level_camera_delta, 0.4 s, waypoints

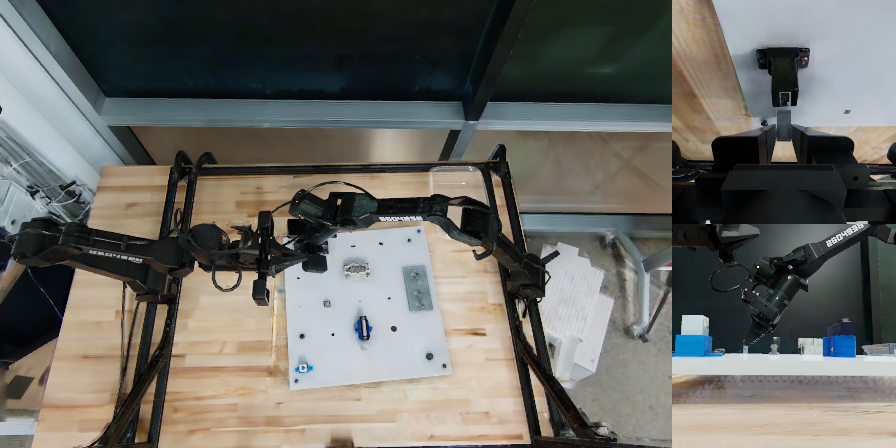R -95 1000 394, -56 83 -6, 10 -1 -100, 16. Camera 1059, 0 91 42, 100 0 0

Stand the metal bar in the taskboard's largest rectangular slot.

R499510499499500500484
